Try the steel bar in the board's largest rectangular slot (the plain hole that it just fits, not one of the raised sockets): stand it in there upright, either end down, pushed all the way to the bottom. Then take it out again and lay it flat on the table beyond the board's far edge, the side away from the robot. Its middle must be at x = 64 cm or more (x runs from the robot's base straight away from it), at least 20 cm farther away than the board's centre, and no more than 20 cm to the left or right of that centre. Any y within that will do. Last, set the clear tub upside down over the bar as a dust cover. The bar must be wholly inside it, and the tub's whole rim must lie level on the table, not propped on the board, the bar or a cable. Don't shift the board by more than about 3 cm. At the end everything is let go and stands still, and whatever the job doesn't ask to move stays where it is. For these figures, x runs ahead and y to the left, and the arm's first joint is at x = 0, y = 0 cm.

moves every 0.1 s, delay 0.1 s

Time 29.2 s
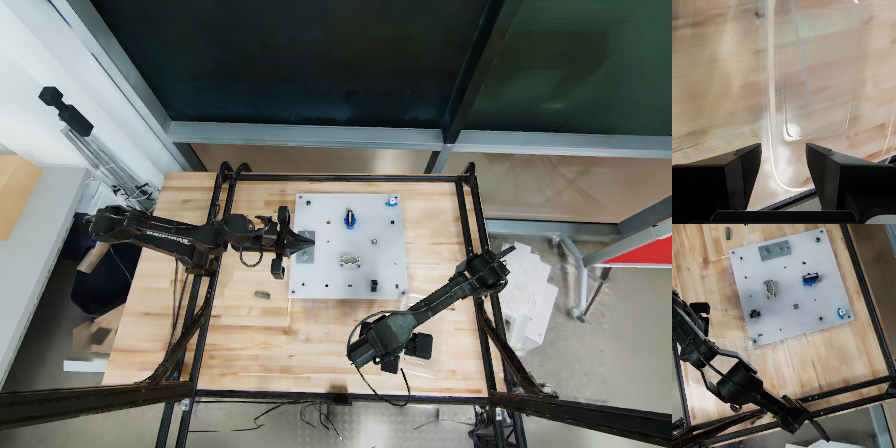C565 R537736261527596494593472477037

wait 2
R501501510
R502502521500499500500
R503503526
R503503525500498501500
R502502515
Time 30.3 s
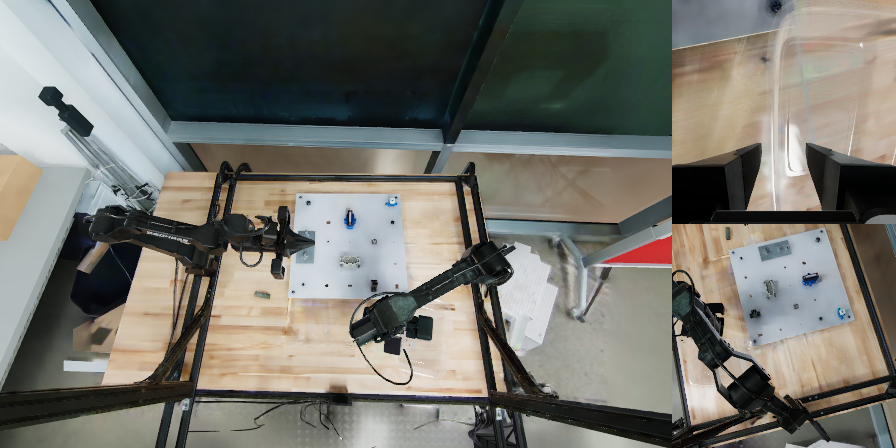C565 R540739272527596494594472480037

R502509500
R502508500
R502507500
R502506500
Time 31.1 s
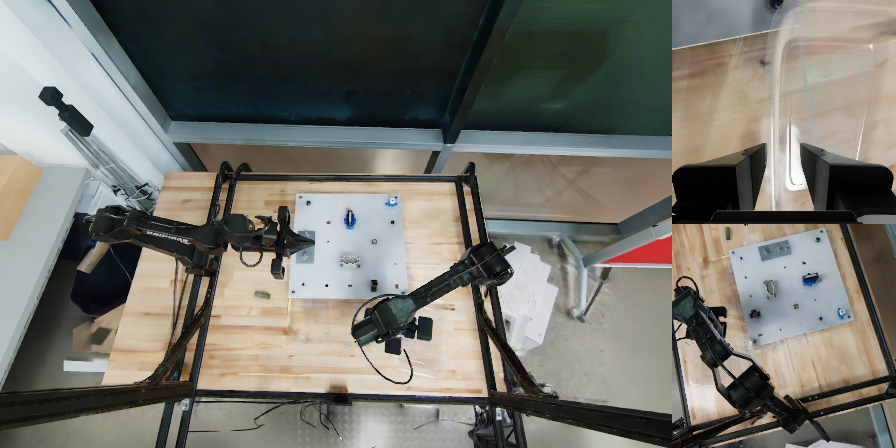C565 R541745272527596494594472480027

R501501500500500500474
R500500500500500500486
R500501500500500500494
R500501500500500500494
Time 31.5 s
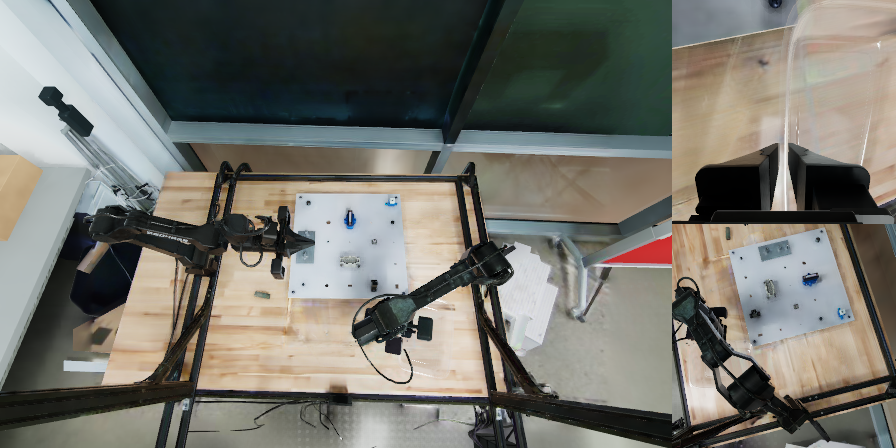C565 R542745272527596494594472480006

R500501500501500500494
hold
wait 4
R499492499500500501494
R498482498501500503494
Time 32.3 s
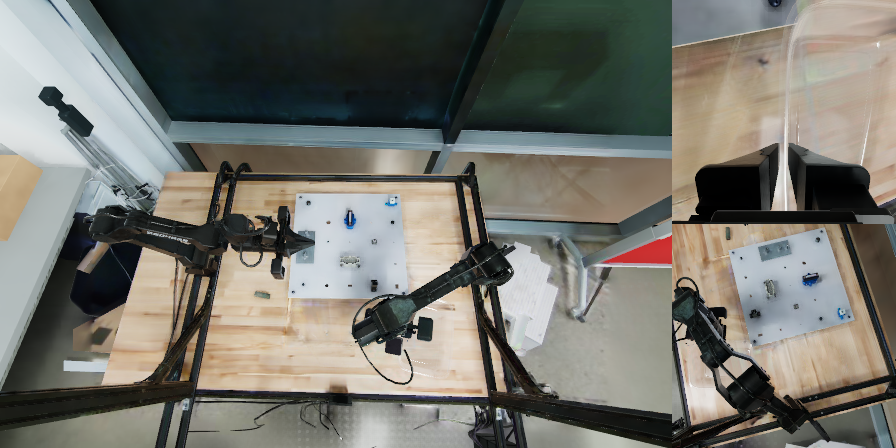C565 R541745272527596494594472480006

R495473497501500507494
R494468496501499509495
R492464495501498512495
R490461495502497514495
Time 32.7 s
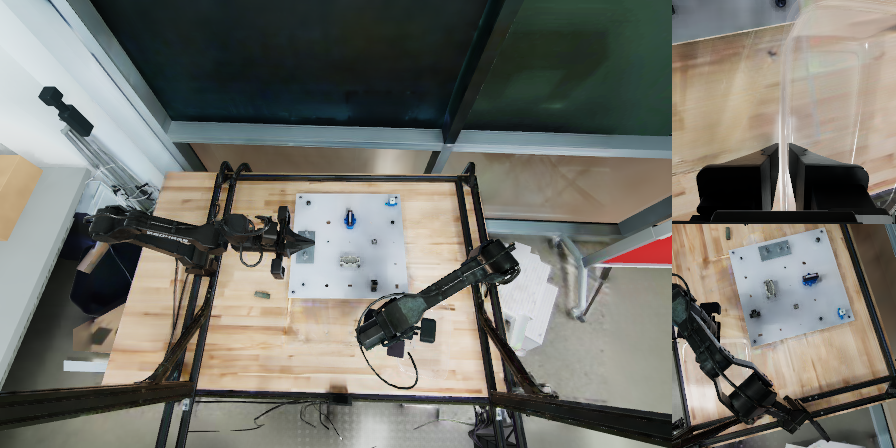C565 R539735271517598496597483481005

R494476498501498509495
R498491500
hold
hold
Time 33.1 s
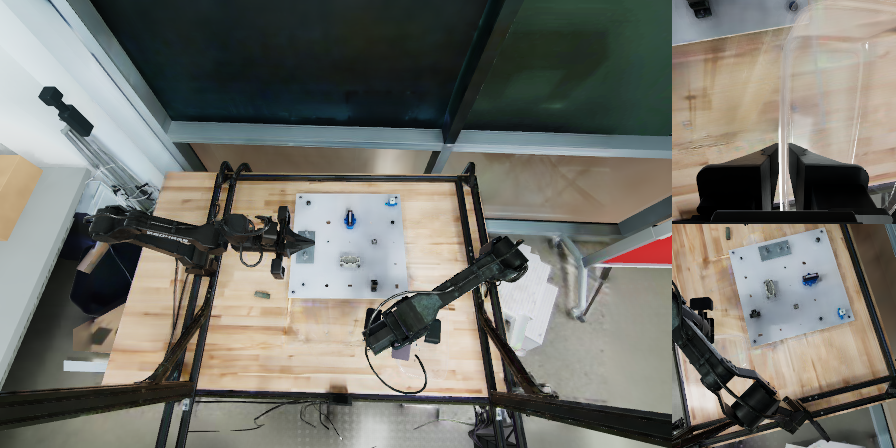C565 R537727270507600499598492482005

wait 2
R495486499500497507495
R490473499501494514495
R487465498502492519495
R487466498502492519495
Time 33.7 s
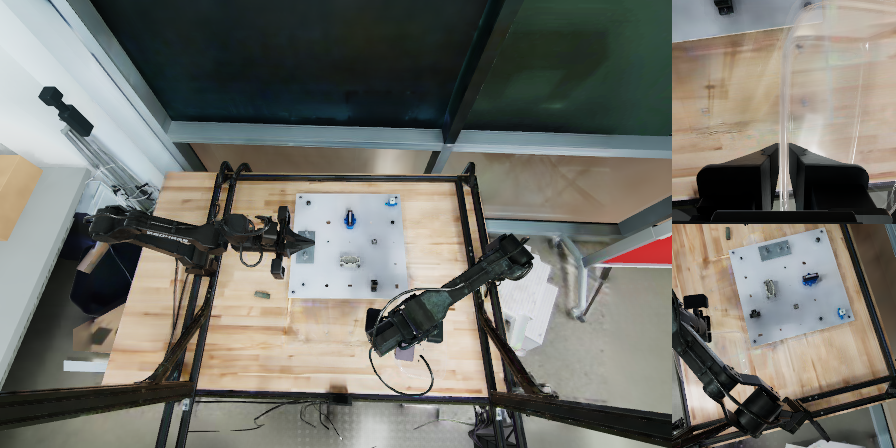C565 R534721269496600499599504488005

R487469498501493518495
R486470498501493519495
R484474499501494519495
R482478498500494519495
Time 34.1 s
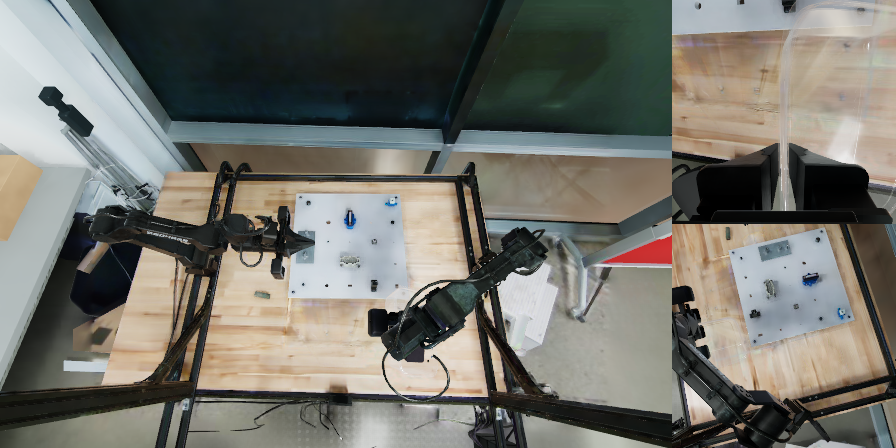C565 R529709268470596499596530498005

R479484498499495519495
R478487498499496520495
R477489497498496520495
R477490498498496519495
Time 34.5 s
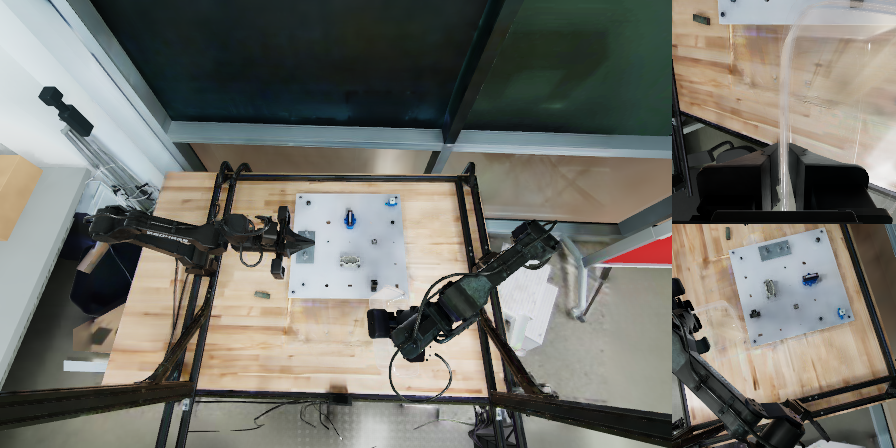C565 R522703268449586496586551504005

R477490498498496519495
R477490498499496520495
R476492498499497520495
R475493497498497520495
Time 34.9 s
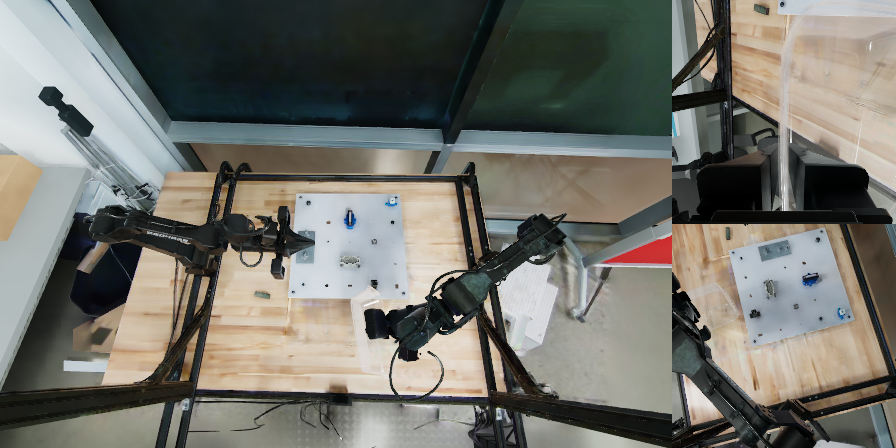C565 R511699266426567489566574508005

R473495497497498520495
R471497498498498520495
R469499498498499519495
R468502498498500519495
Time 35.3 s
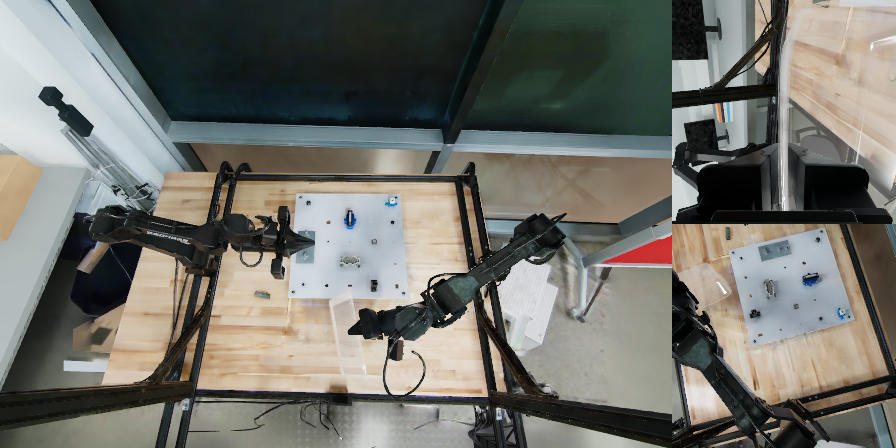C565 R500698265411544485543590508005

R467504497497500520495
R466505497497500520495
R465507498497501519495
R464507499497501518495
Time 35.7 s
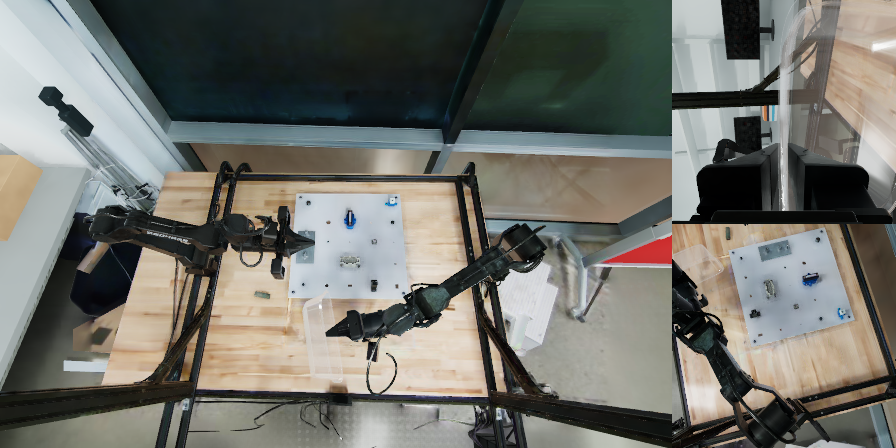C565 R486700264403518483517598504005

R476505500498501512495
R476504501498501510495
R469506503498502510495
R465507504498502512495
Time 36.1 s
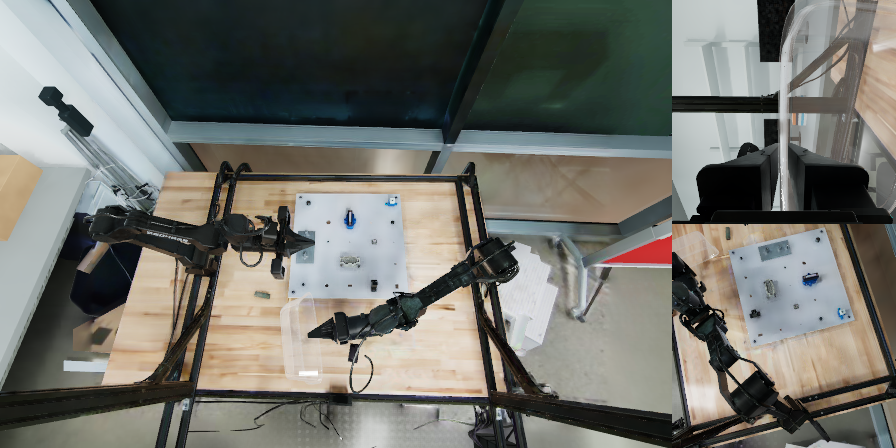C565 R474703264401500485500600501005

R465507506499502510495
R466507508499503507495
R465507509500503506495
R478504506500502504495
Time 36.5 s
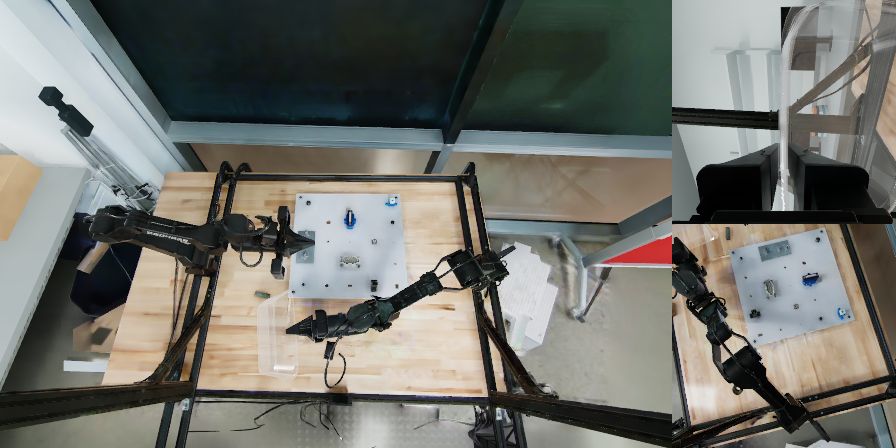C565 R460707267401488488488599500005

R478504507500502503495
R472505510499502502495
R466507512499503503495
R478505509500503502495
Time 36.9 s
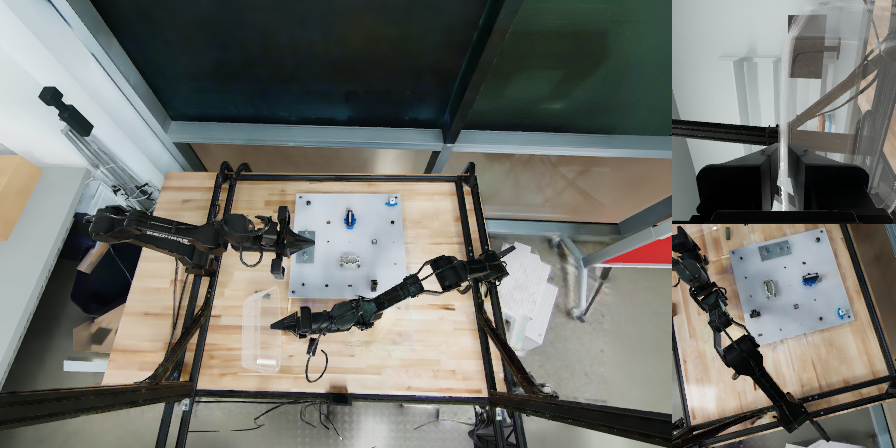C565 R449710271402483491483599500005

R479504506500502502495
R472505509500502502495
R466506512500503502495
R479506509
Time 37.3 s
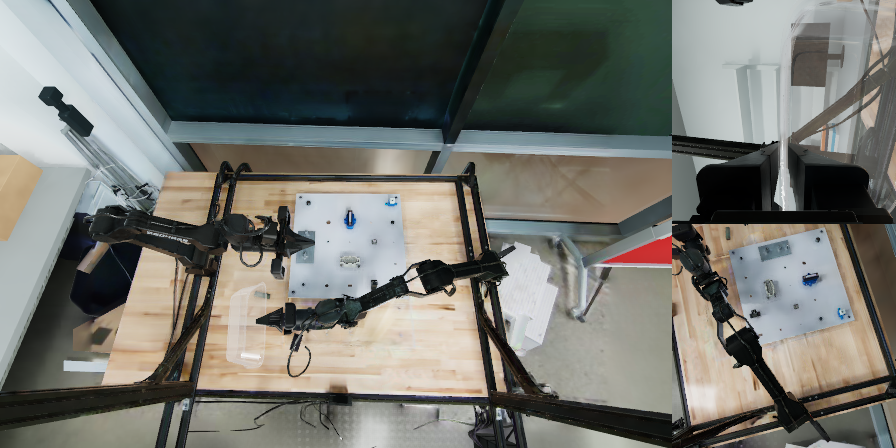C565 R439712275402481494481598500005

R485507507500501501495
R485512507
R485511509500501502495
R489509509
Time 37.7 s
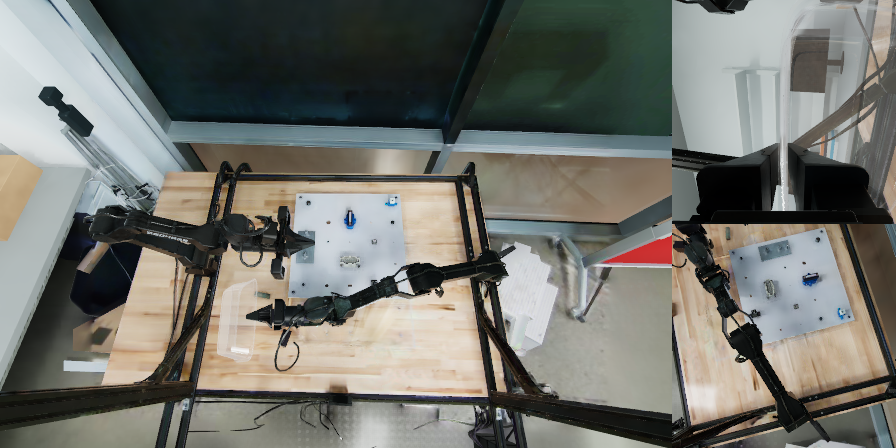C565 R432717278402480496480598501005

R493507506
R495508504
R495508505
R496506504
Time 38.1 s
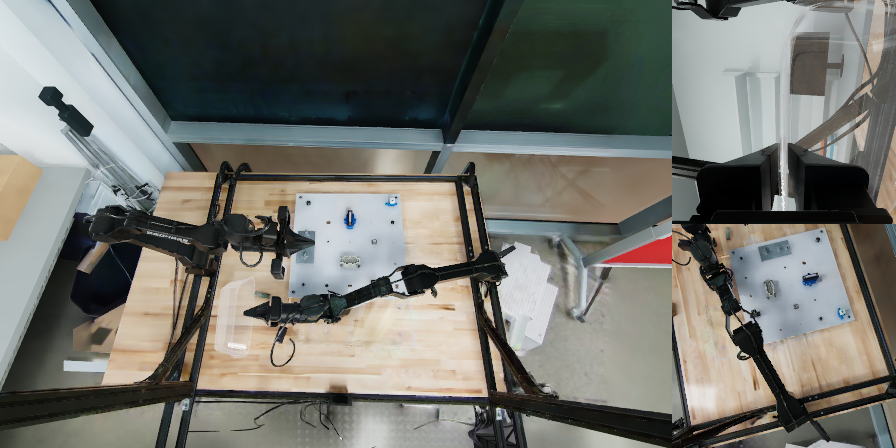C565 R429720281402479496479598501005

R497505503
R498504504
R498505503
R497505502
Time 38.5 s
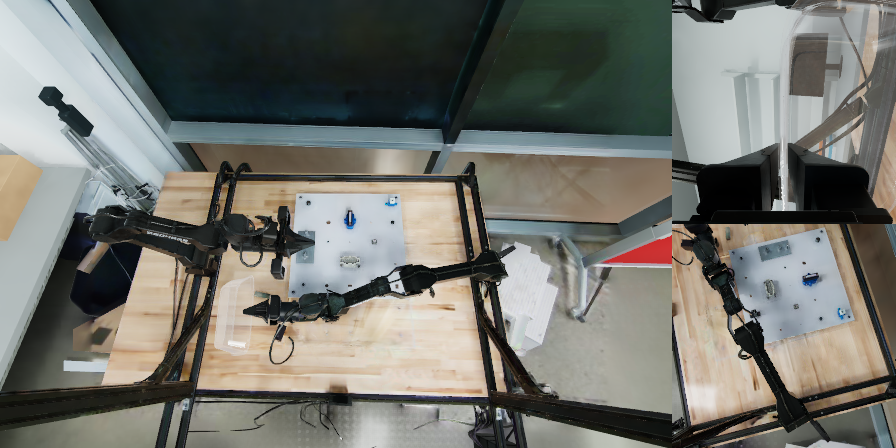C565 R428722282402479497479598501005

R498503502
R499503501
R500503501
R500503501
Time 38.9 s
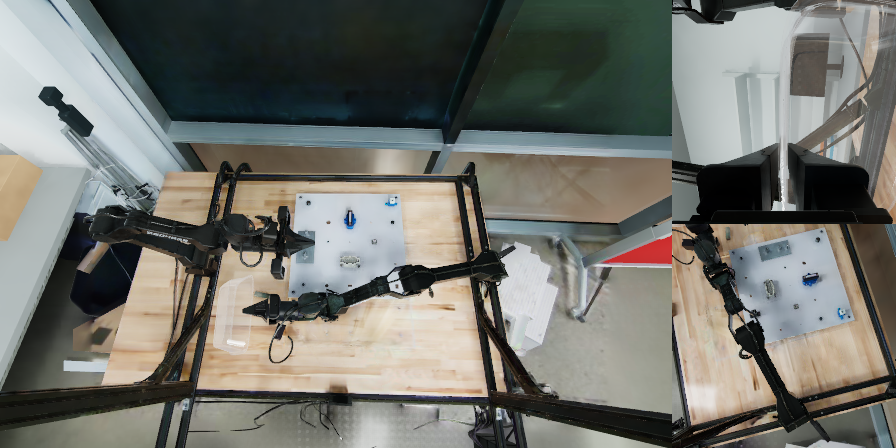C565 R428722282402478496478598501005

R500503501
R499502501
hold
hold
R500502501
R500502501
R500503500
R500502501
R500502500
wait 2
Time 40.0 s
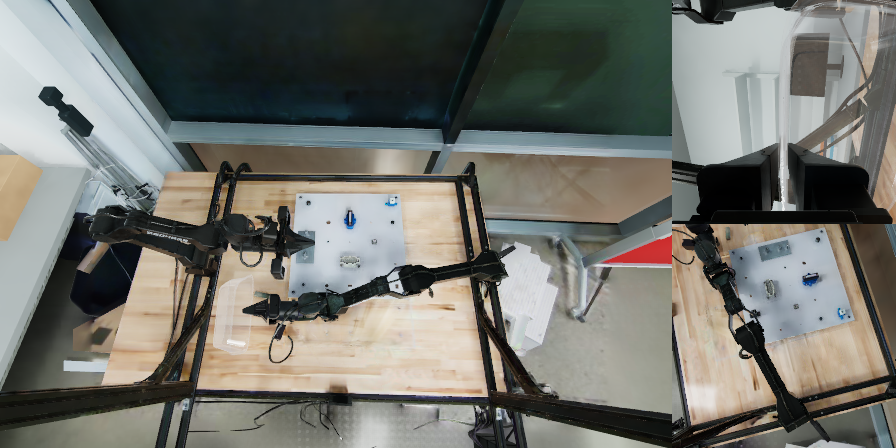C565 R428723283402478496478598501005

hold
R500506500500500496514
R499511500500500492505
R500514501501500489508
R502511499501500489500
R503511499501500488514
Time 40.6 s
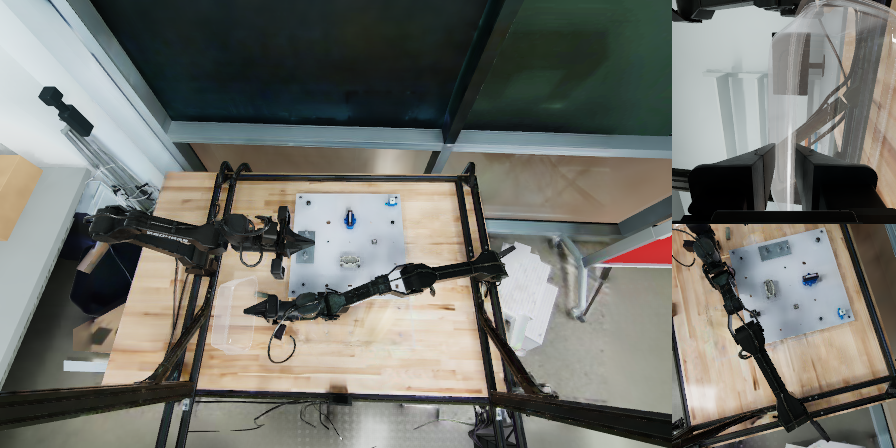C565 R428727283401489496489599501014

R504511500500500488512
R505513500500500487521
R505508499500500488515
R505509500501500488525
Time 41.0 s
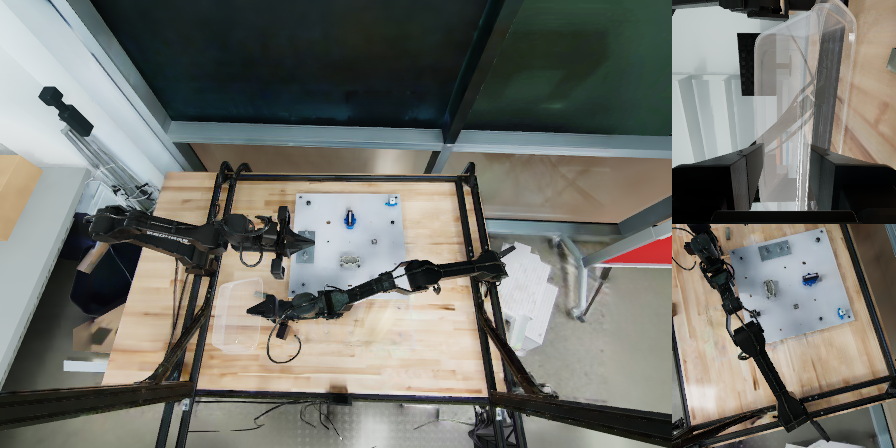C565 R430732283400507497507600501036

R506507500501500488517
R507506500500500488527
R507506500500500488518
R503510500500500486517
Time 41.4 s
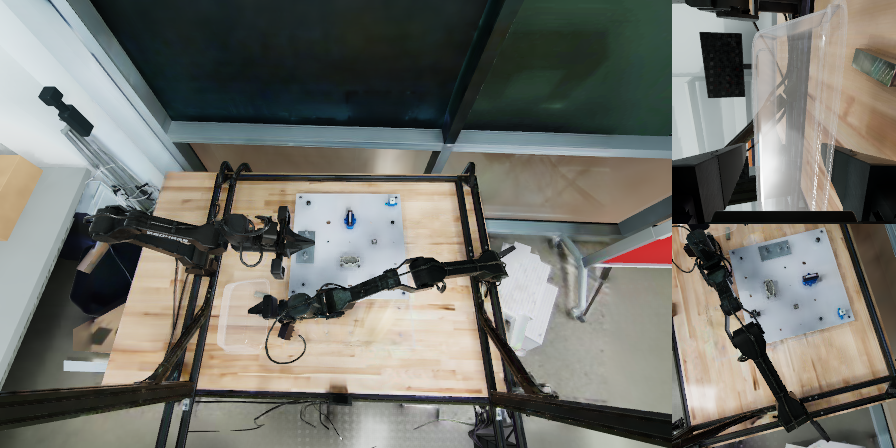C565 R432735283403522497522597502063

R499512500501500484507
R502513500501500483500
R506513500500500485500
R505510499500500490500
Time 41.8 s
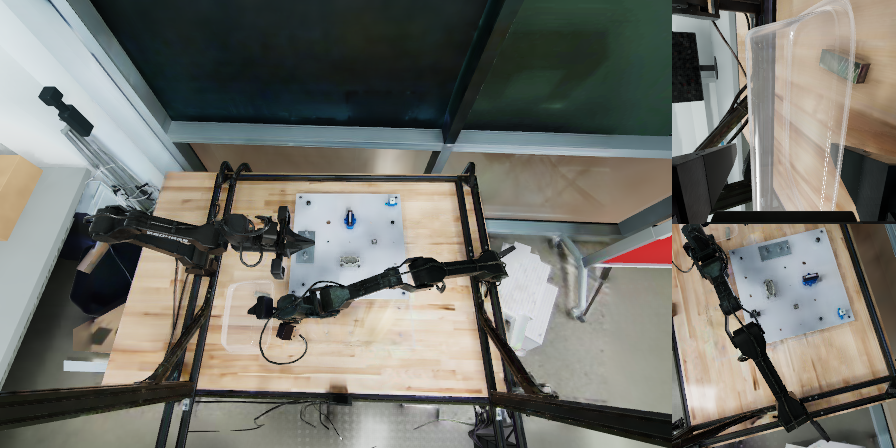C565 R434741283411545498545589502079

R505506499500499493500
R506502499500499495500
R506502500500500496500
R505501501500500497500
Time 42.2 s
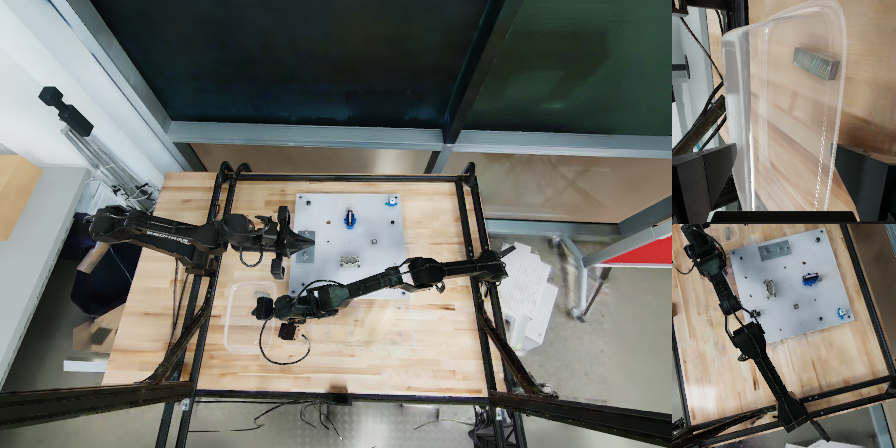C565 R437744283416554497554584503079

R505502500500500496500
R505502500500500496500
R504500499500500497500
R502500499
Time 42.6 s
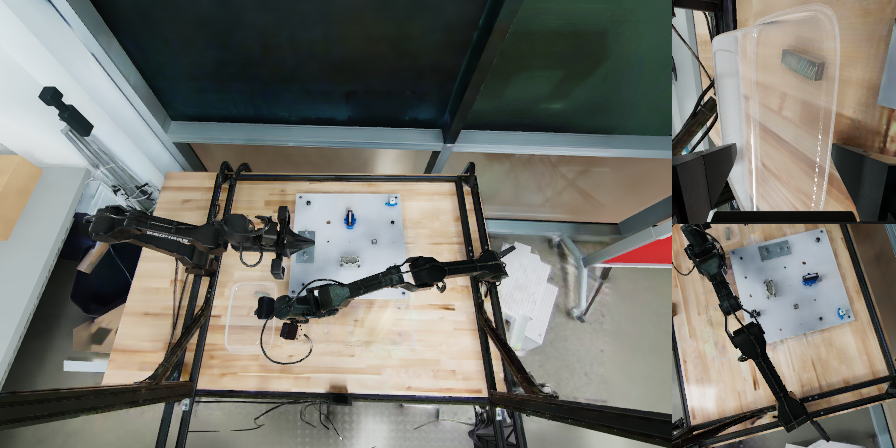C565 R439745283419559498559581502079

hold
R500498500
R500498500
R500498500
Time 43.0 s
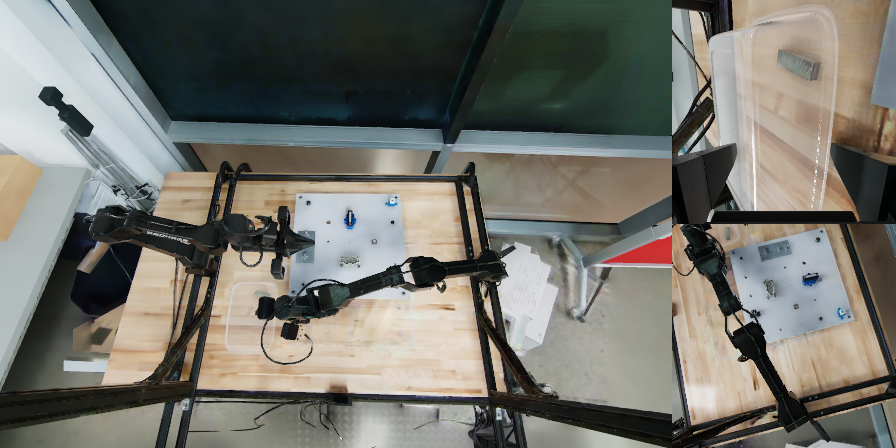C565 R439745284420560498560580502079

R500498499
R499497500
R499498500
R500498499
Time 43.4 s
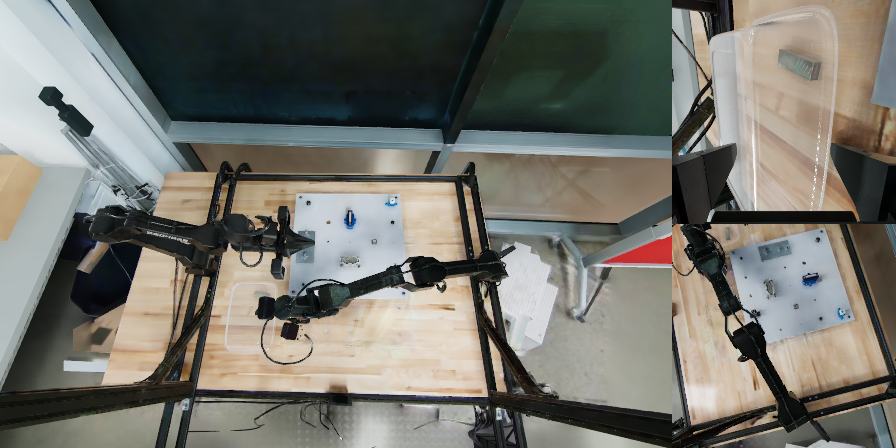C565 R439745284420560498560580502079

R500498499
hold
R499498499
R499498500
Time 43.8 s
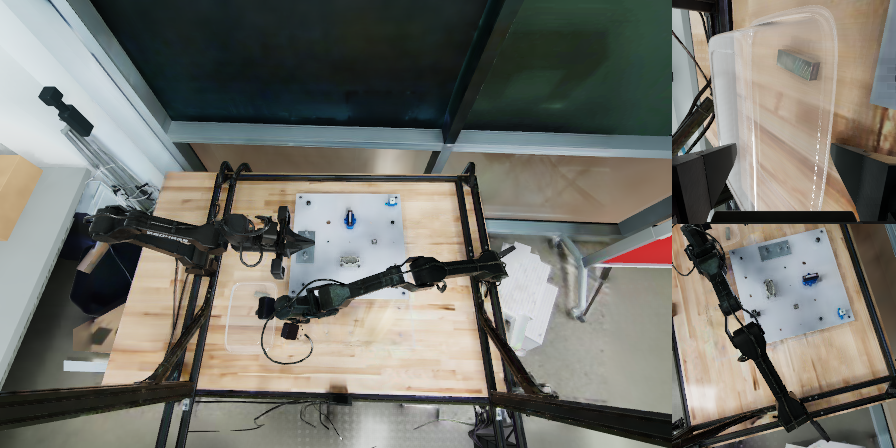C565 R439745284420560498560580502079

R500498499
hold
hold
hold
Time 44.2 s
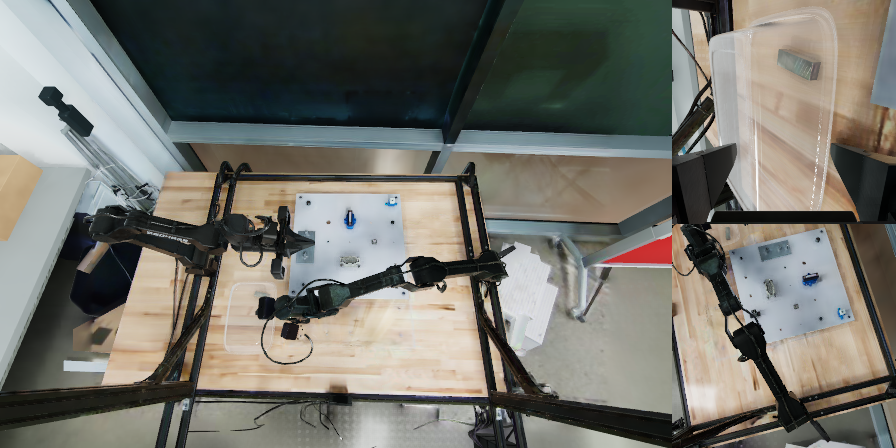C565 R439745283420560498560580502079

R499498500
hold
hold
hold
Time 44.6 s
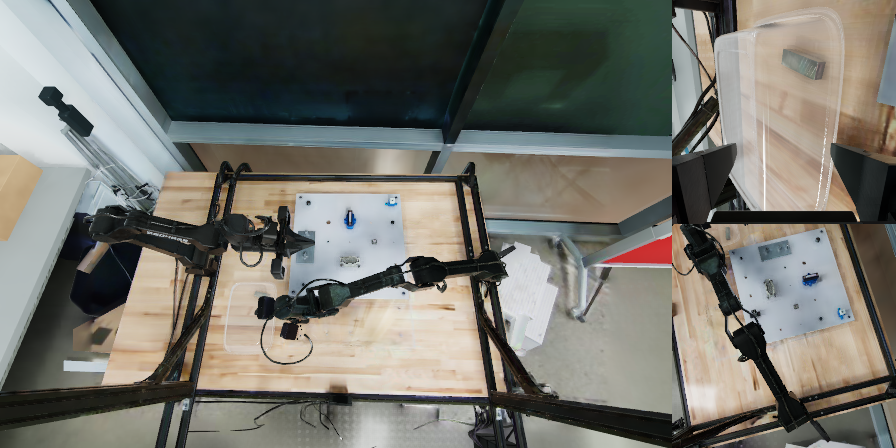C565 R439744283419559498559581502079

hold
R506502500500500498500
R513503500500500496500
R521502500501500497500
R525500501
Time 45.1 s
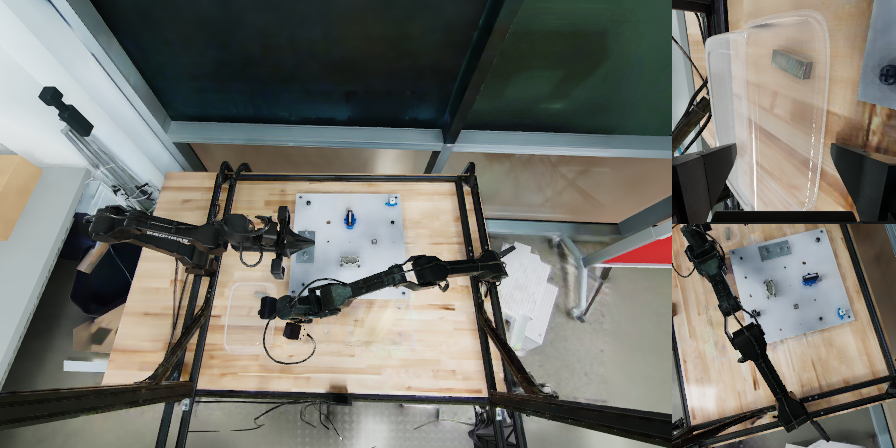C565 R443745284422562498562578502079

R529497501
R531495502500500501500
R533488497499500502500
R533481492499500503500
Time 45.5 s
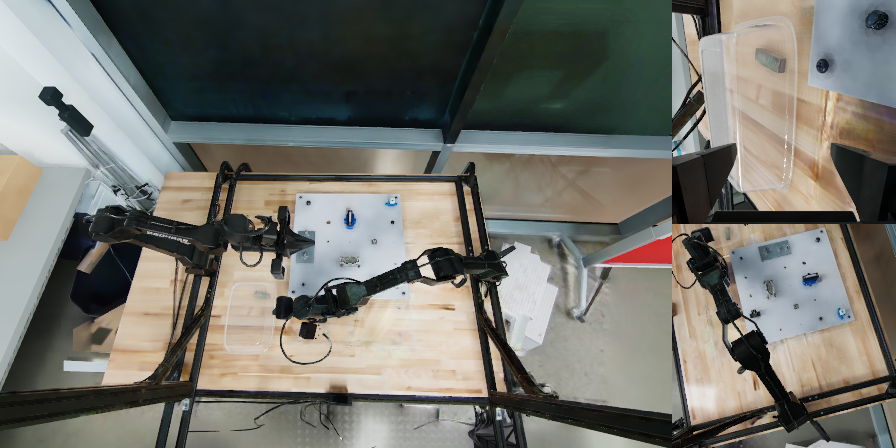C565 R454743283421562497562579503079

R532475487500500504500
R531473486500500504500
R531471486500501503500
R531470485499500503500
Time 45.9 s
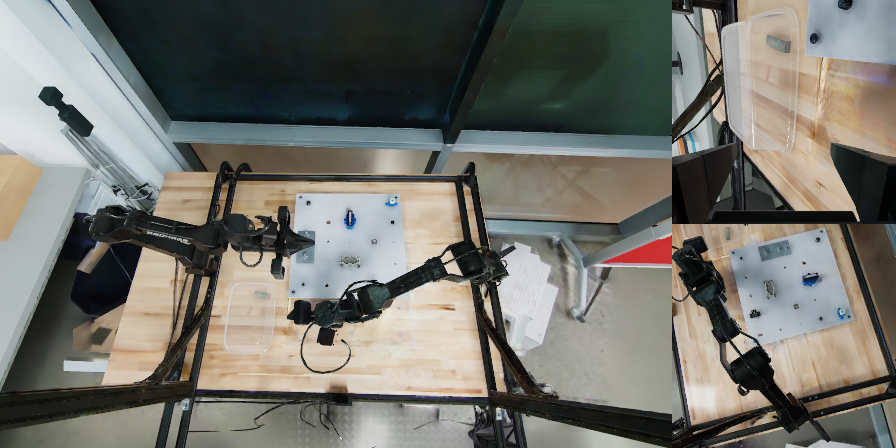C565 R466733278418557497557582503079

R519482492
R507495497
hold
hold
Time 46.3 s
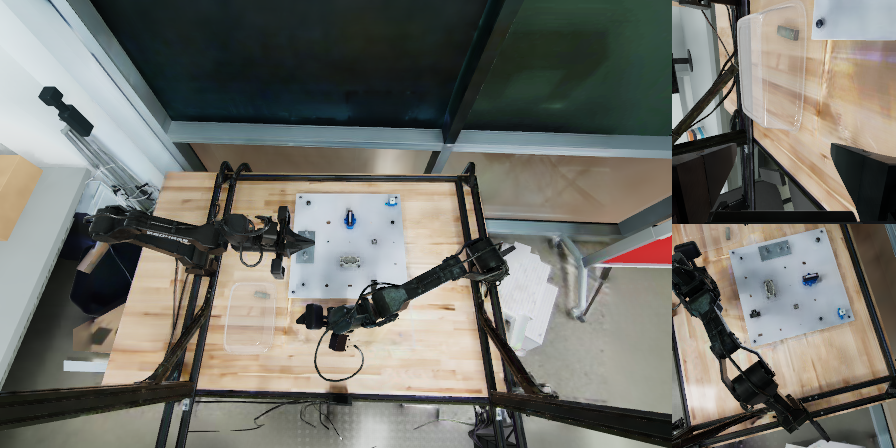C565 R472726275417555497555583502079

hold
hold
hold
hold
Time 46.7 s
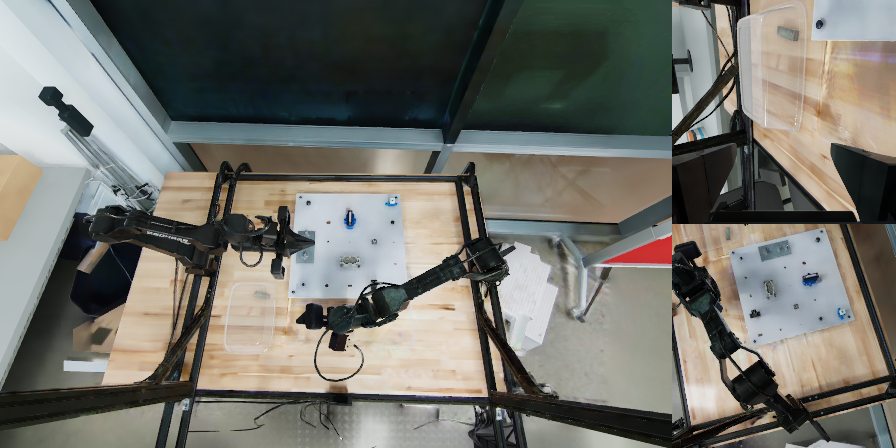C565 R472726275417555497555583502079

hold
hold
hold
hold
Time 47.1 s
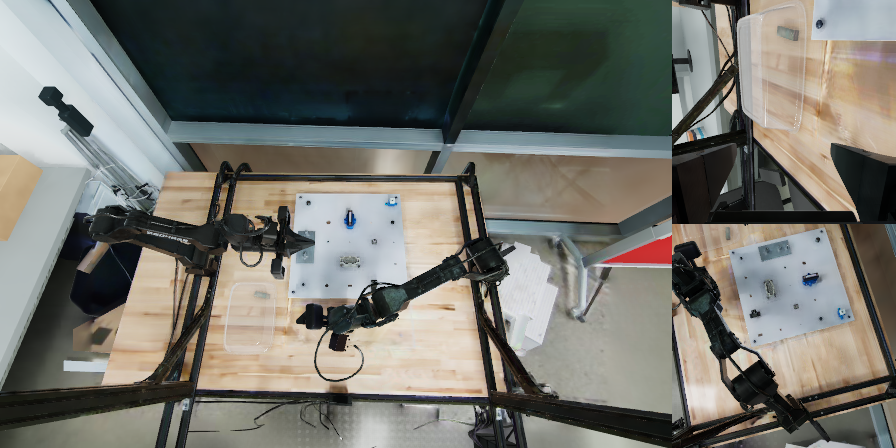C565 R472726275417555497555583502079

hold
hold
hold
hold
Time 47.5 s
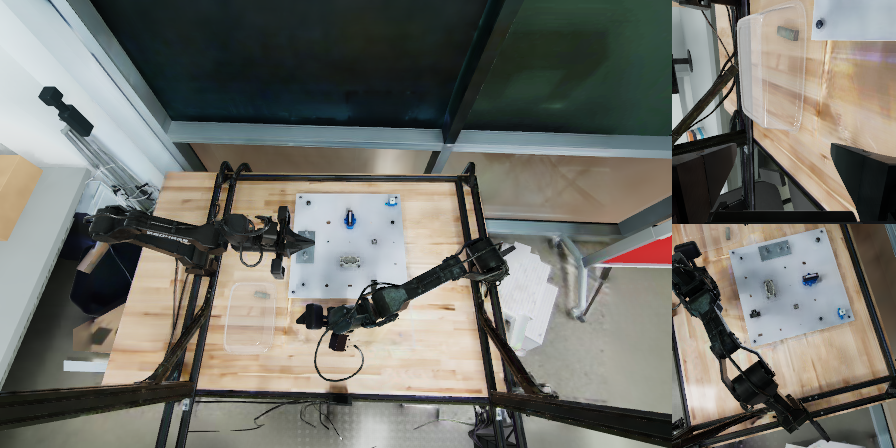C565 R472726275417555497555583502079

done
